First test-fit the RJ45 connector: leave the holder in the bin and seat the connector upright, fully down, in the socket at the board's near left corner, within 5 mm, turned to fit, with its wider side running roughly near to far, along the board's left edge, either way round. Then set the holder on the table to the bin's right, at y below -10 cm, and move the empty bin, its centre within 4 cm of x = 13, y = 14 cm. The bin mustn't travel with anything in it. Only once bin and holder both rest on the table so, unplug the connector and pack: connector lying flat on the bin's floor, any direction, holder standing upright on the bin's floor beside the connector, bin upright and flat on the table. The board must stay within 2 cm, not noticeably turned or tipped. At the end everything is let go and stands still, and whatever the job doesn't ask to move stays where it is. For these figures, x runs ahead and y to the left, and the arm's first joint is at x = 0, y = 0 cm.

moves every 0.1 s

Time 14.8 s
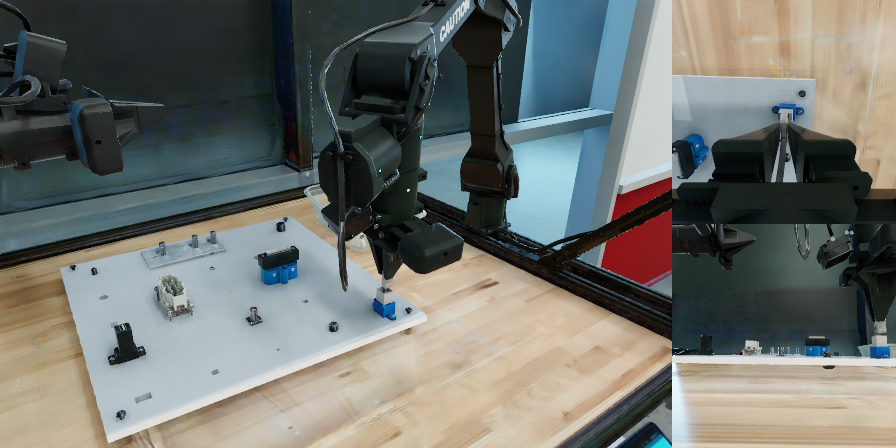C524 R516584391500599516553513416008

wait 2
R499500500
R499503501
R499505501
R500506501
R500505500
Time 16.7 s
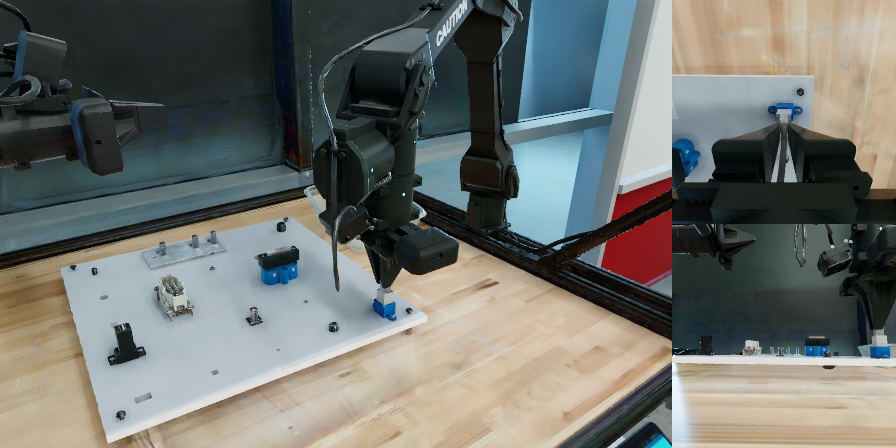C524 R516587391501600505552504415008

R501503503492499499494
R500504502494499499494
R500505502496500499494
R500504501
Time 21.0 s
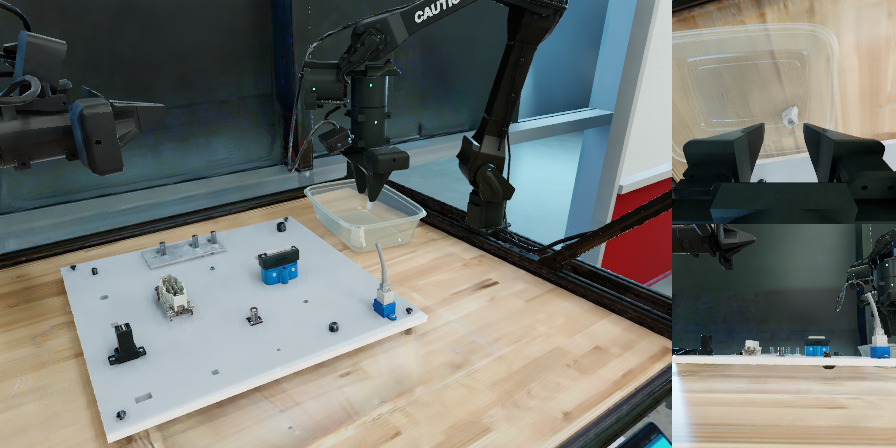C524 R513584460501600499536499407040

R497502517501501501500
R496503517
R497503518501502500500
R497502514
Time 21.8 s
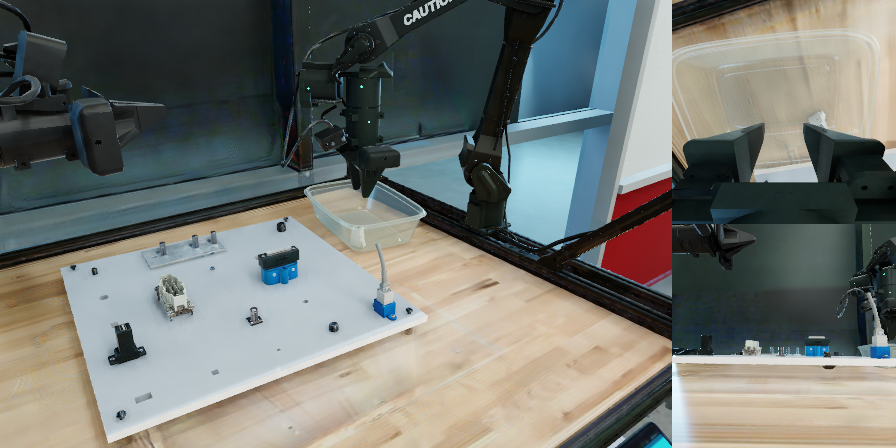C524 R511586469500600500533500406040

R500505504
R500505504
R500505504
R500503503
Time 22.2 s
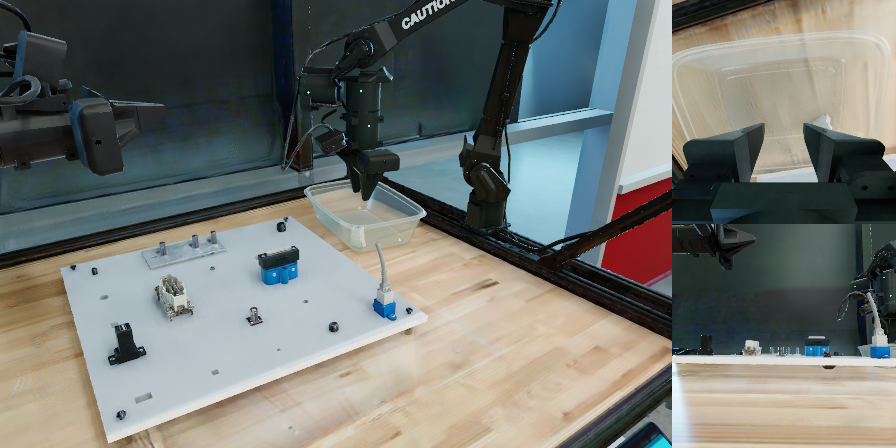C524 R511588470500600500534500406040

R500502502
hold
hold
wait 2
R499500495500495500500
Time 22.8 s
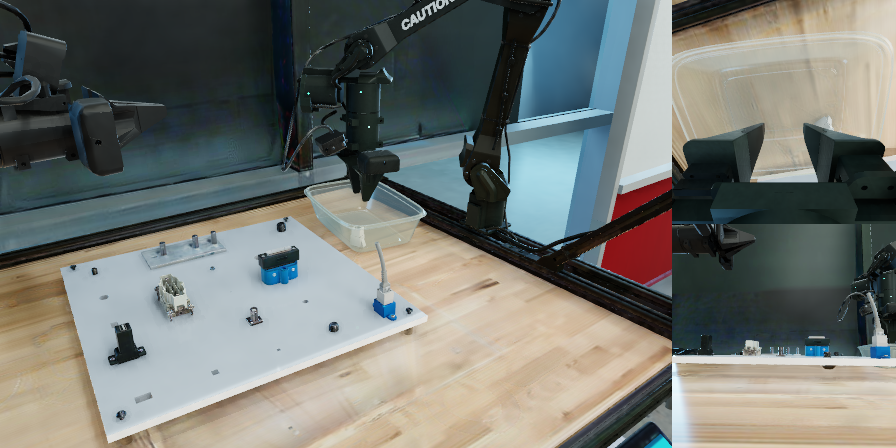C524 R511588470500600500534500406040

R499500490500490500500
R498501486500485500500
R498501484500483500500
R497502483500482500500
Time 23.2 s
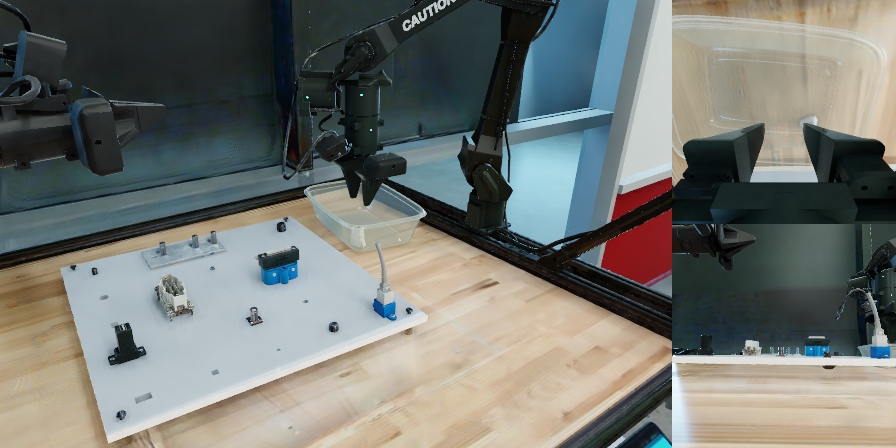C524 R511589465501600500553500415040

R498502484500482500500
R497502484500482500495
R497502484500482500495
R497505483500482500495
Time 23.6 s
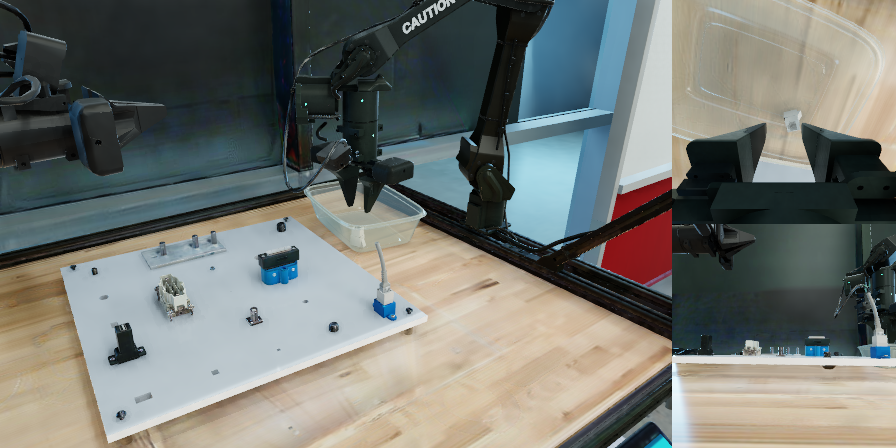C524 R510590458501600500572500431036

R498508484500482500500
R499513490500489500500
R499515496500496500500
R499514499
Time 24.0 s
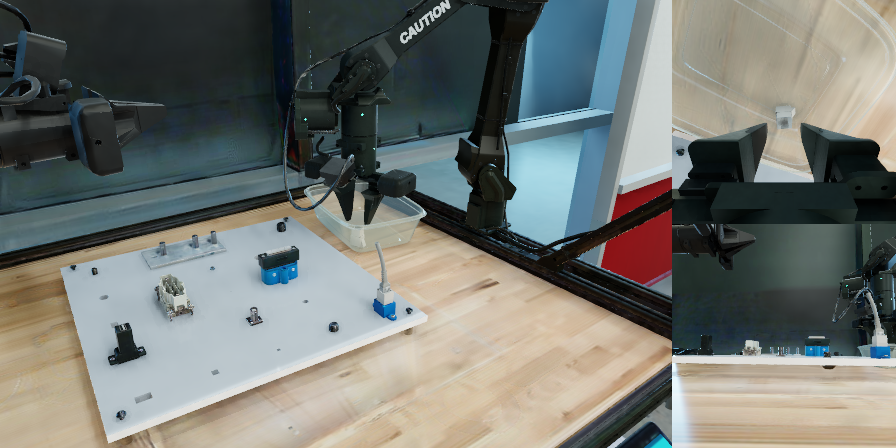C524 R509595455501600500581500441034

R500511500
R500509500
R500508500
R500507500
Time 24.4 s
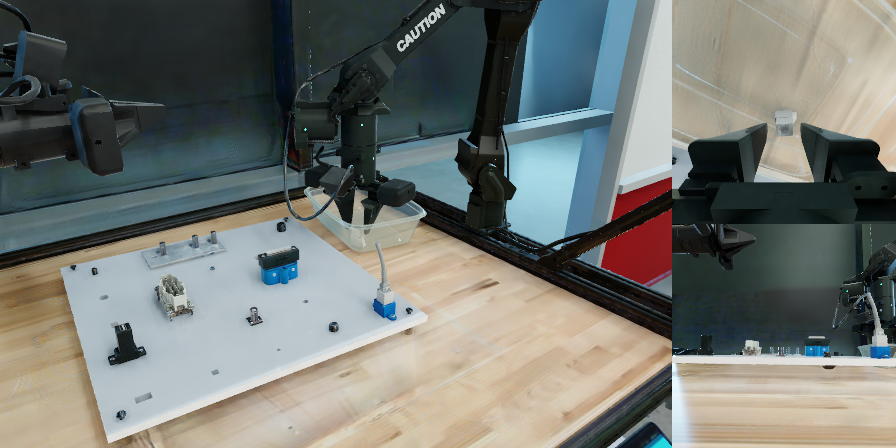C524 R509598455501600500581500441034

R500506500
R500506500
R500505500
R500503500500500500466
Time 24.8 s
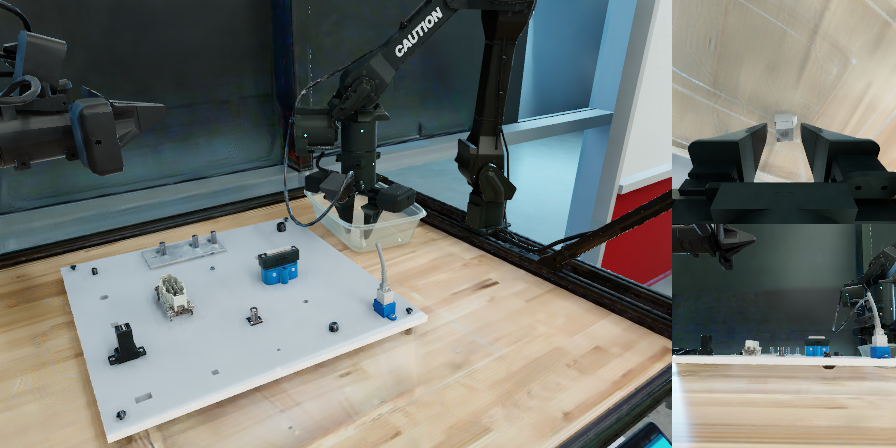C524 R509600455501600500581500441028

R500502500500500500466
R501501500500500500480
R501501500500500500483
R500501500500500500483
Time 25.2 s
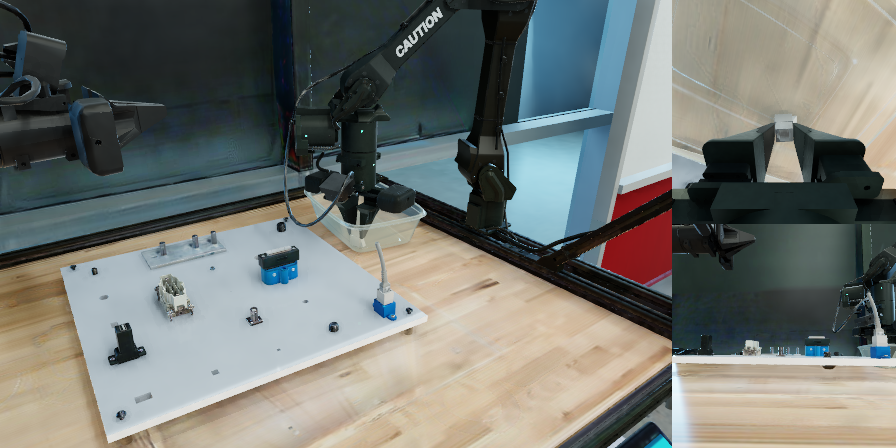C524 R509600455500600500581500441018

R500500500500500500483
hold
R500492500
R499484501
R496470504
R497461505
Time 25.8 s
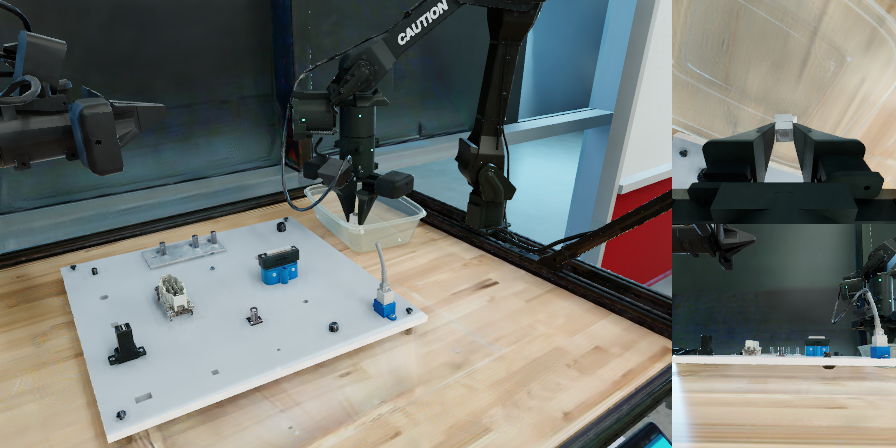C524 R508592456500600500581500441018

R492459516499503501490
R488464528499505500490
R485479535500506500490
R486492534500506500490
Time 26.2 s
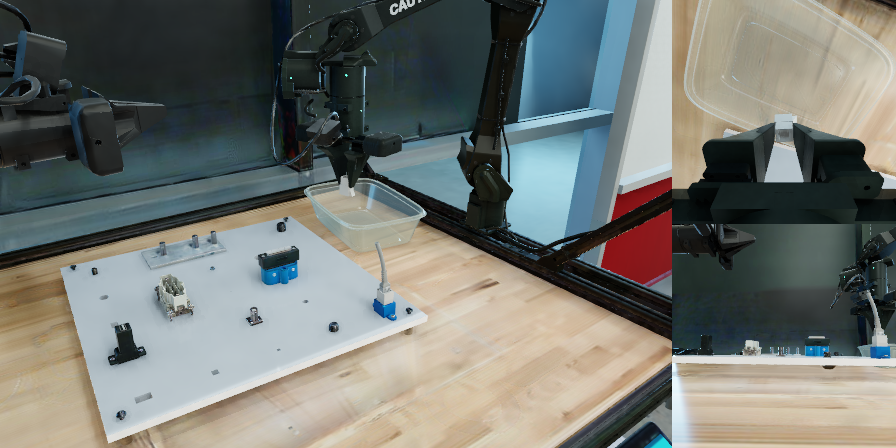C524 R504581466501600499577499436018

R486498534500507500490
R492499521500504500490
R491499521500504500490
R489499527500505500490
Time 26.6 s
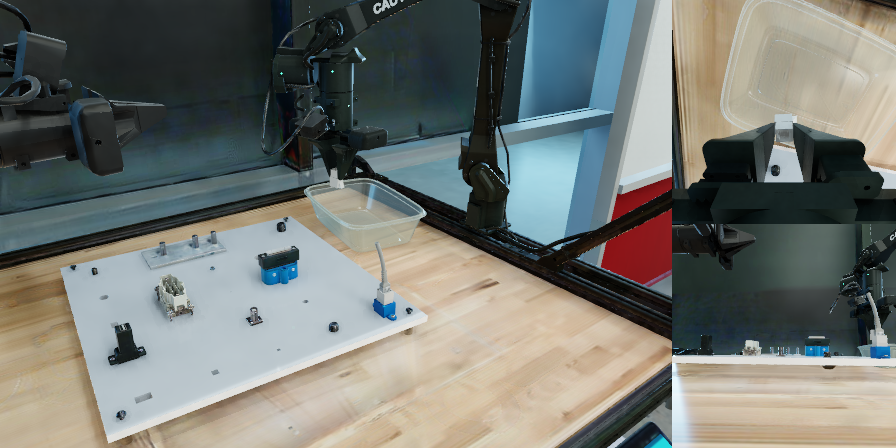C524 R499581477501600499572499430018

R486499535501507501490
R491499521501504500490
R491499522501504500490
R489499528500505500490
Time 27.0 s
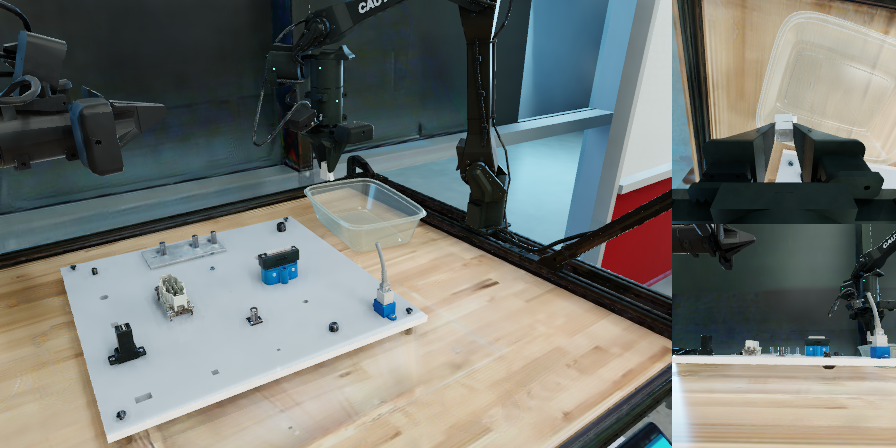C524 R495581487500600500567500425018

R486499535500507500490
R491499522500504500490
R491503521500504500490
R489507527500505500490
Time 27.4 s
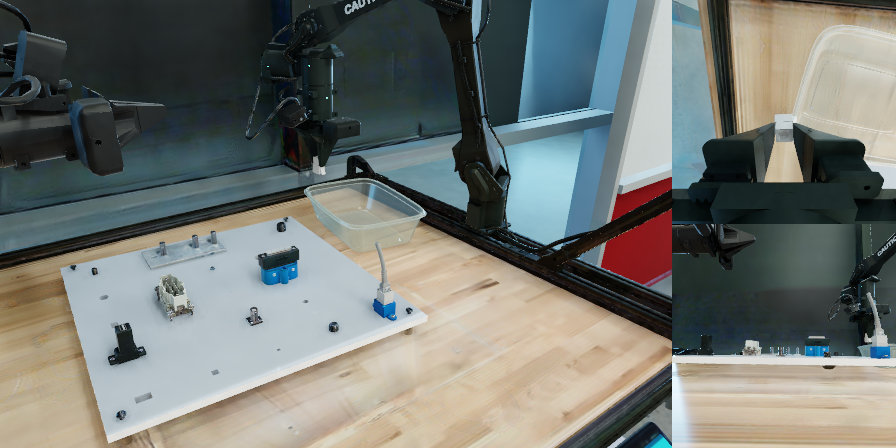C524 R491582497501600500561499421018

R488507531500506501490
R491518519501504501490
R496526509
R498527503
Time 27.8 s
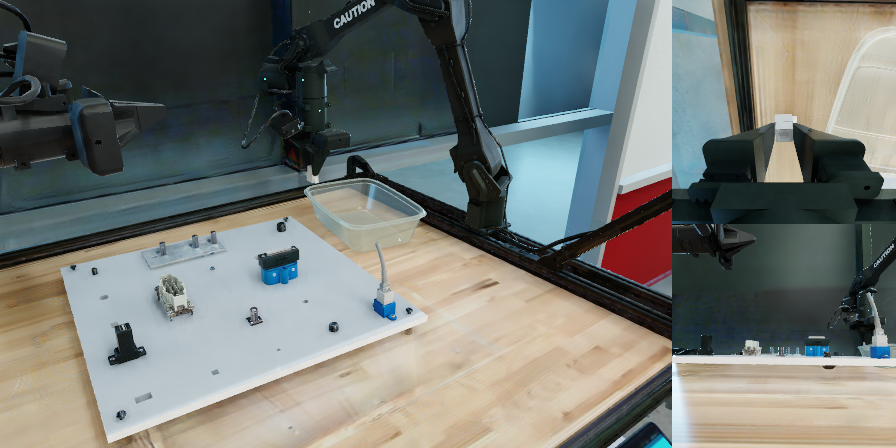C524 R488590504500600500557500418018

R499521502
R499517501
R500514500
R500511500
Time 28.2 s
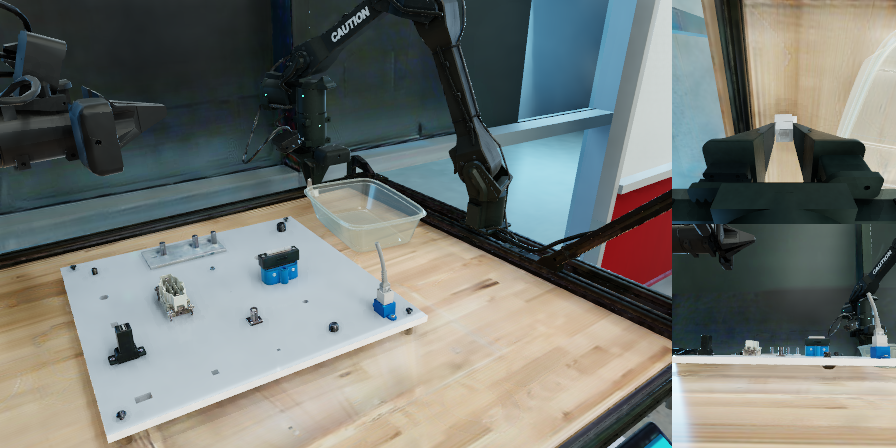C524 R488596505500600500557500418018

R500509500
R499506501
R499505501
R500505500
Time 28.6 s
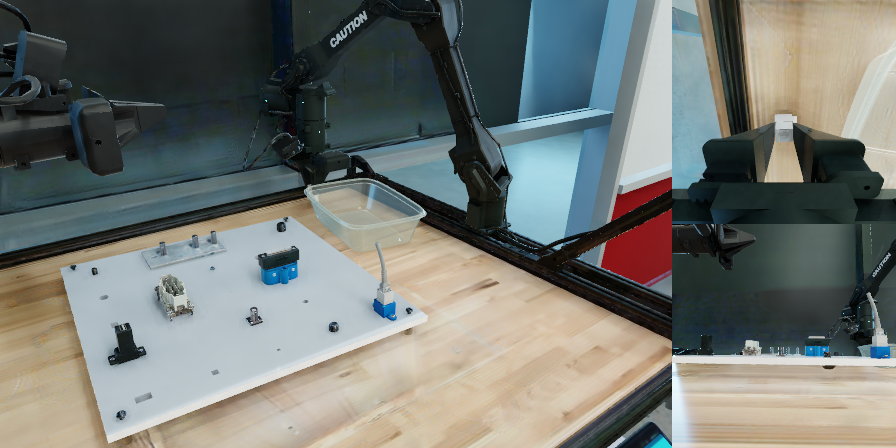C524 R487599505500600500557500418018

R500506500
R500506500
R500504500
R500501500500501500517
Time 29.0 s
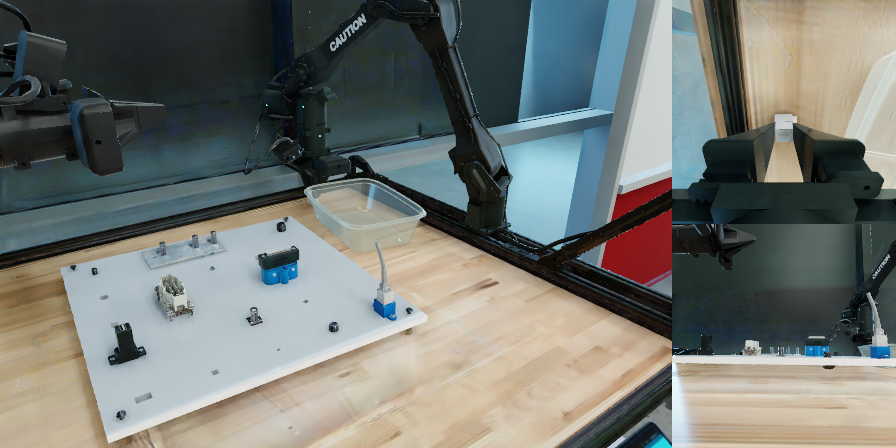C524 R488601505500600500557500418019

R500500501500501500517
R500500501500500500514
hold
hold
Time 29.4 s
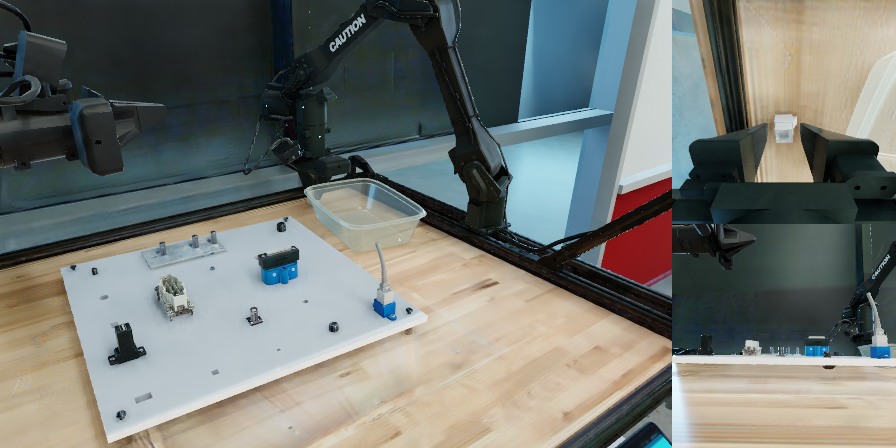C524 R488601505500600500557500418033

hold
R500493500
R500485499
R503475498497502499500
R507469495494503497500
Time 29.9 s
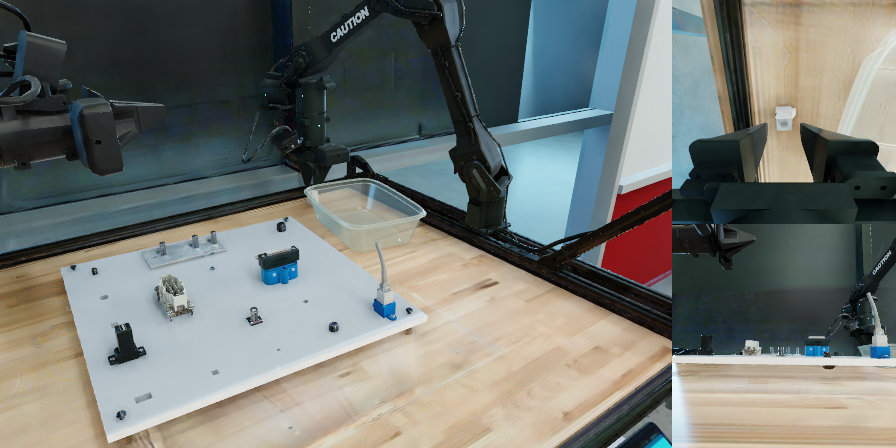C524 R488594504501600498556498417033

R513474492490506495500
R516483490488507494500
R512493492491505495500
R510496493492504495500
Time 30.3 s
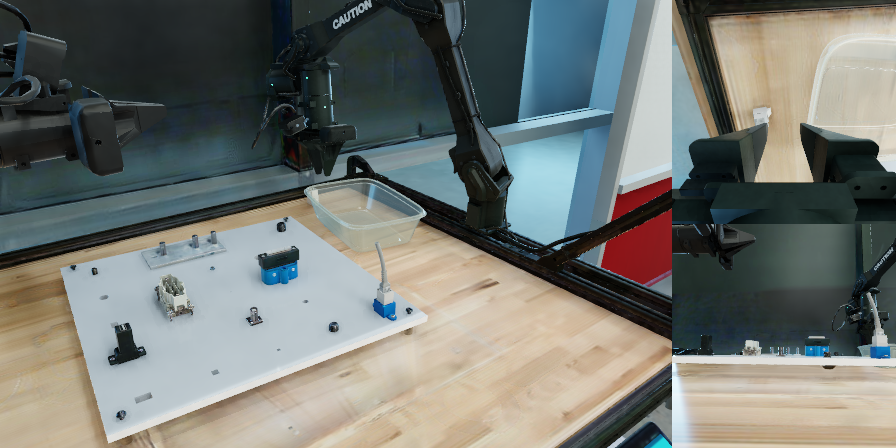C524 R493588501508598484549482415033

R510497493492504495500
R510496493492504496500
R508497495494503497500
R504499497497502498500
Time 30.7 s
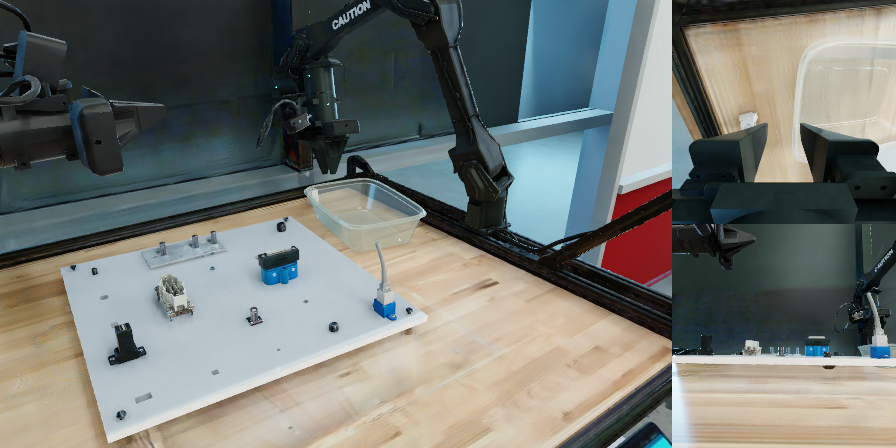C524 R497587499512596475544472414033

R503499498498502498500
R504499497497502498500
R505498497496502498500
R506498497496502498500
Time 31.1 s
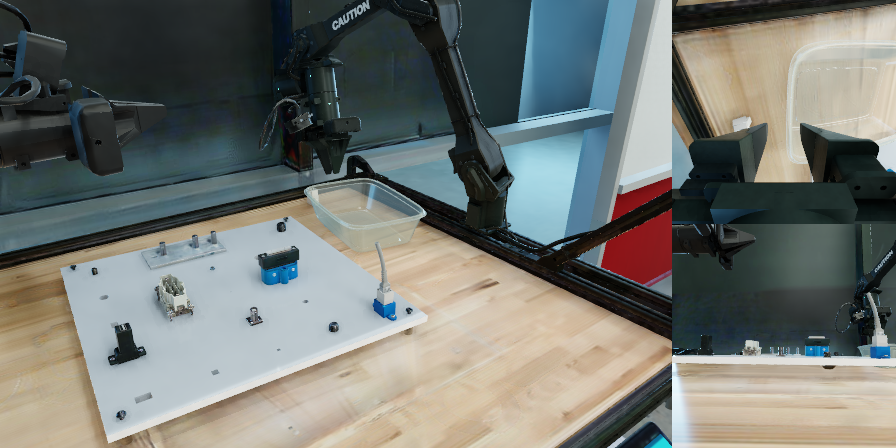C524 R498586498514595471541468415033

R505498497496502498500
R503499498497501498500
hold
hold
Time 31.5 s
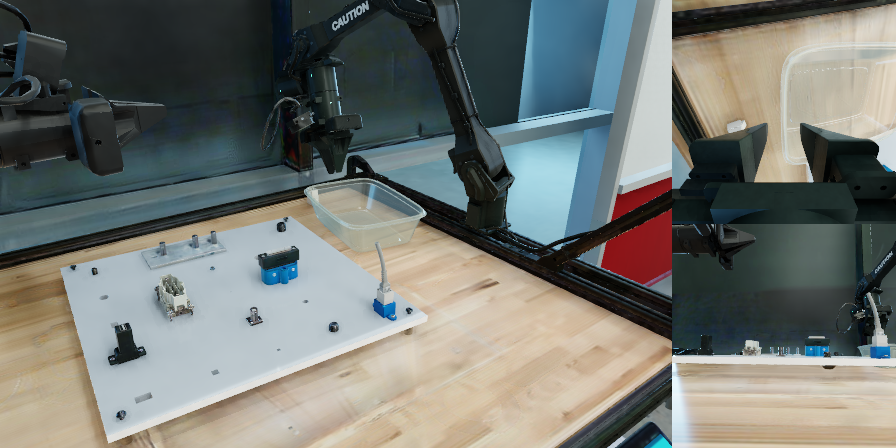C524 R499586497515593468539464415033

hold
hold
R501506497
R501511495
R502514495500500500494
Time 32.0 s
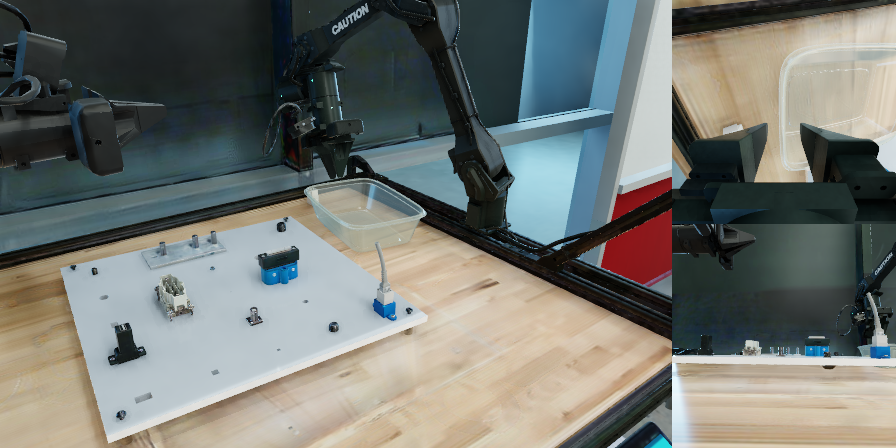C524 R500589496516593467539464415033

R501512495500500500494
R501510495
R501508497
R501506498
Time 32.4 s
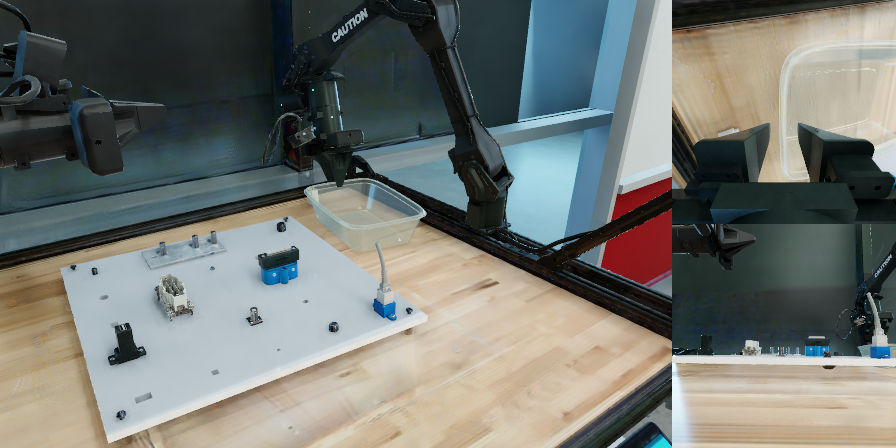C524 R500592495516593468539464415028

R501505498
R501505498
R501506497
R501506498
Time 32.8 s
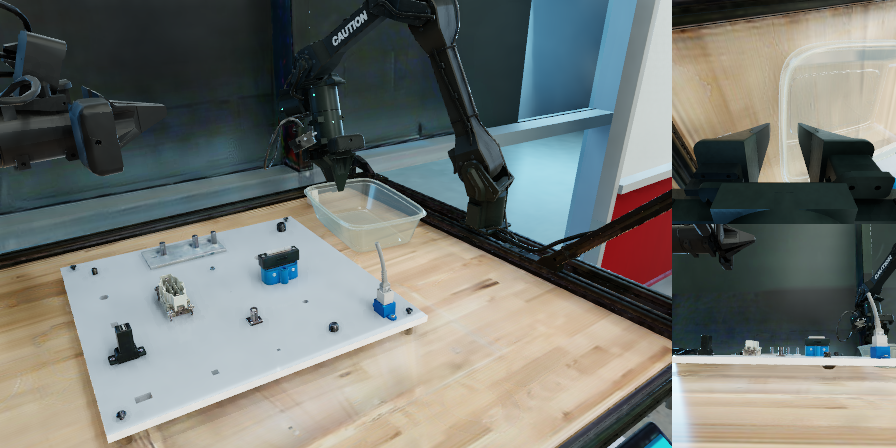C524 R501595494516593468539464415028

R500503498
R500501499500499500472
R500500500500499500472
R501500500500500500485
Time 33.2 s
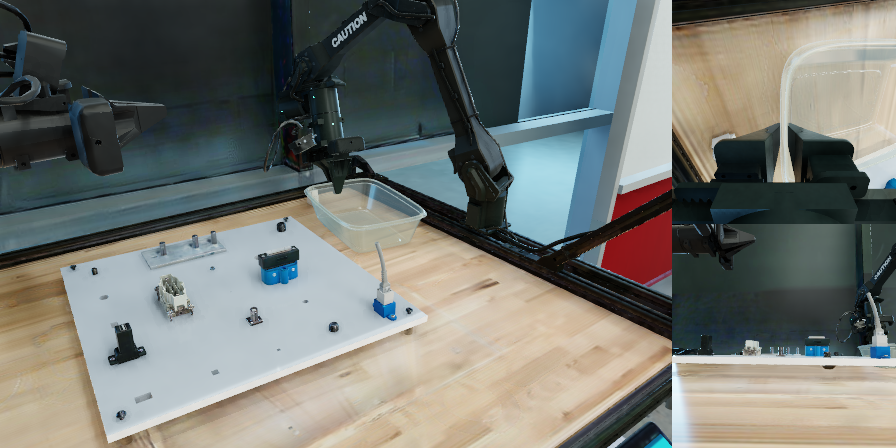C524 R501595493516593467539464415006

hold
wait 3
R503494497
R506488495
R513488484499499500496
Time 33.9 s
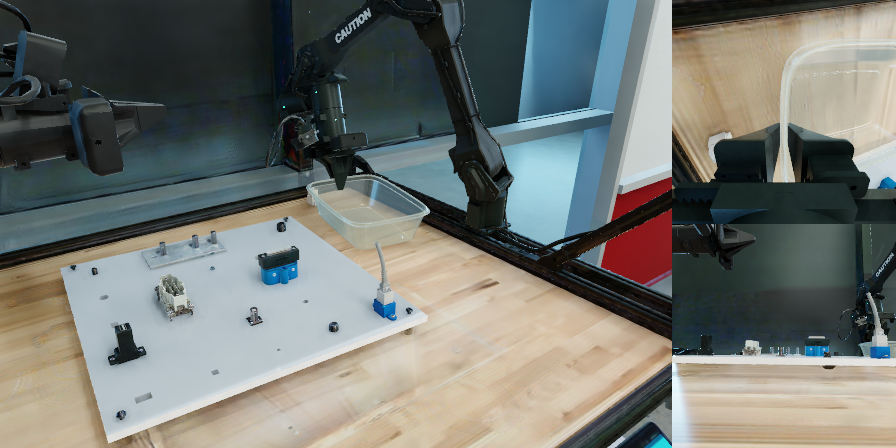C524 R502592492516593468540464416006

R518491474
R515495478
R514498478500498500496
R517500474
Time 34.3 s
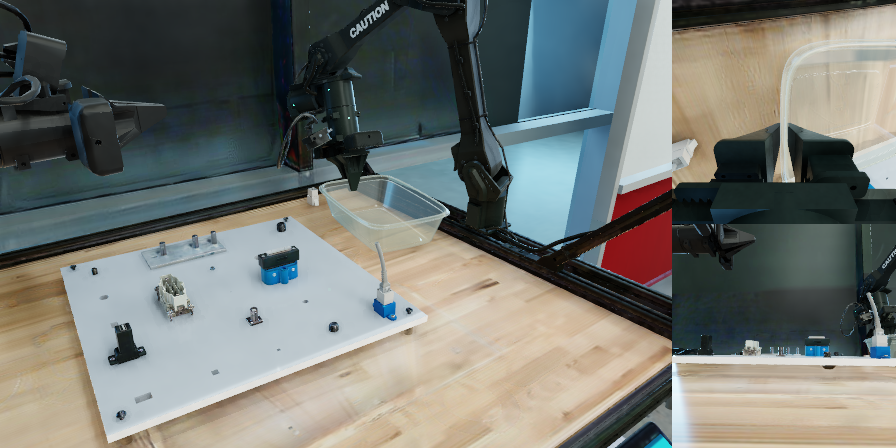C524 R509590482516593468542464417006

R519501469500497500496
R519501470500498500496
R519501469500497500496
R518500470
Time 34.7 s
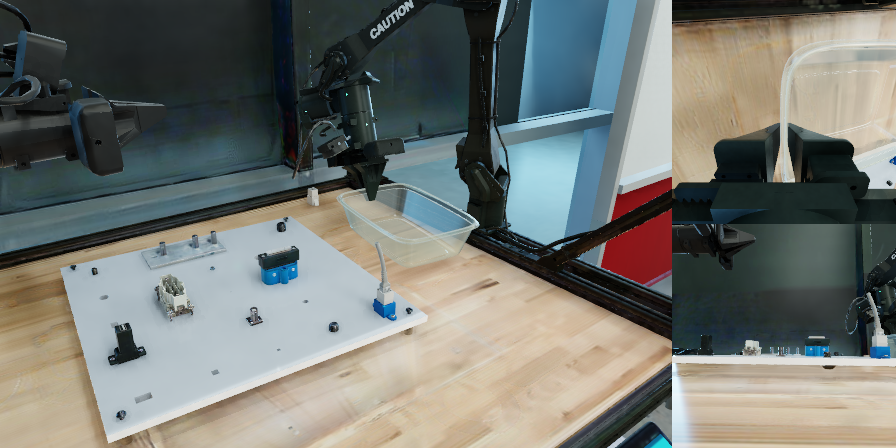C524 R517590470517593468545464418006

R519500470499497500496
R520501469
R519501469500497500496
R519501470500498500496
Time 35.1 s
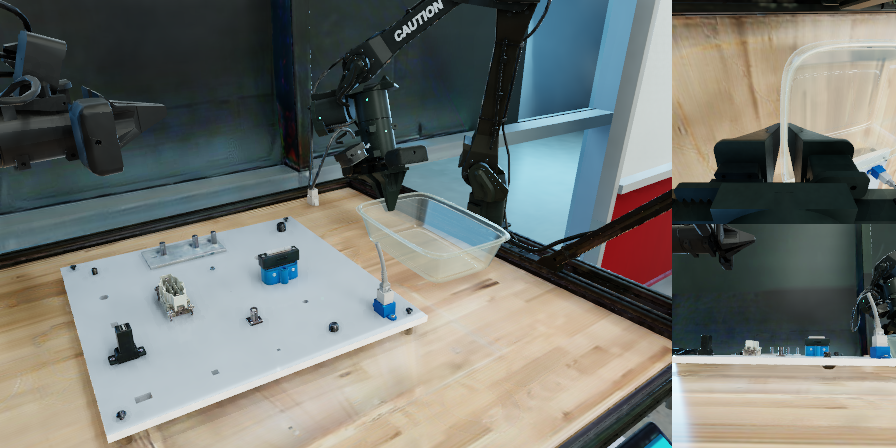C524 R524591458518593469548464420006

R519500469500497500496
R519500470
R519500470500498500496
R519501471500497500496
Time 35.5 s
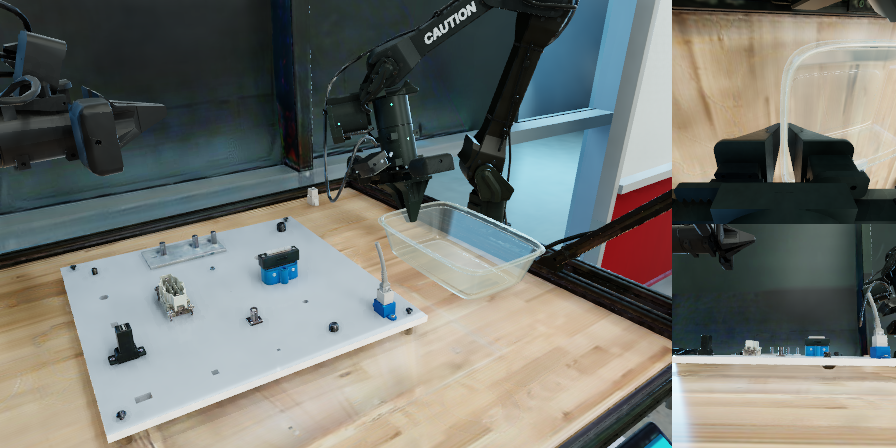C524 R533590446520593470551464422006

R517501473
R510500482
R508502486500499500496
R508504487
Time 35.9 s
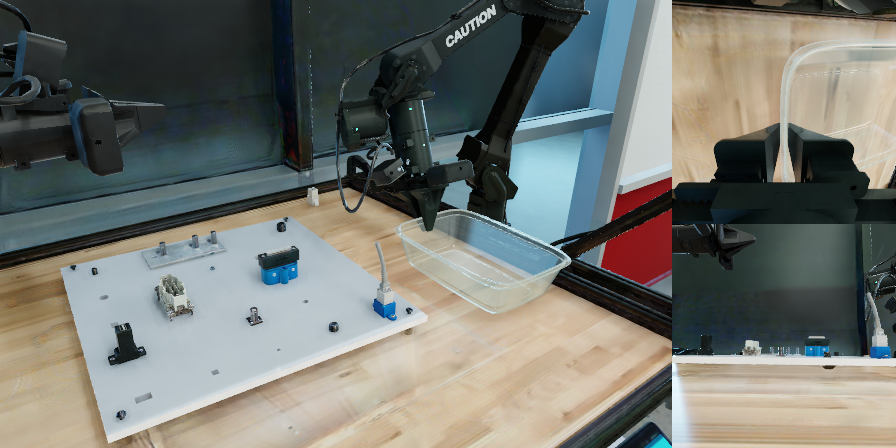C524 R537591439521593470553464423006

R508505488
R506504491
R506503492
R504502495500499500496
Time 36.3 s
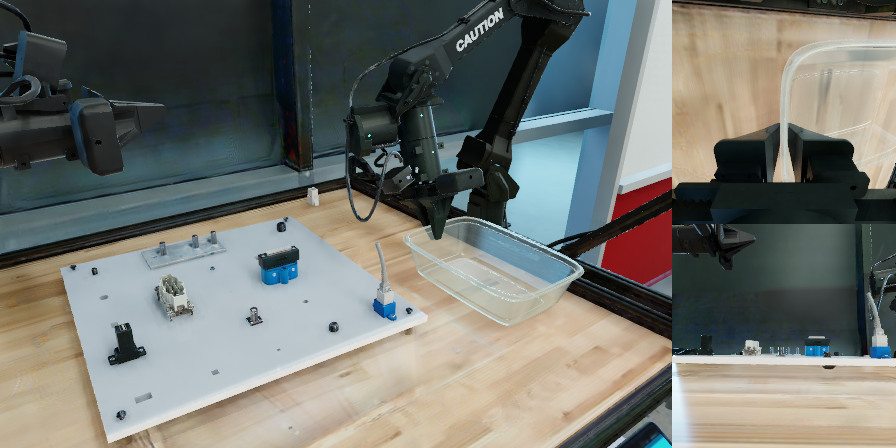C524 R540593435521593471552464423006

R503503497
R502504497
R502505496
R502505497
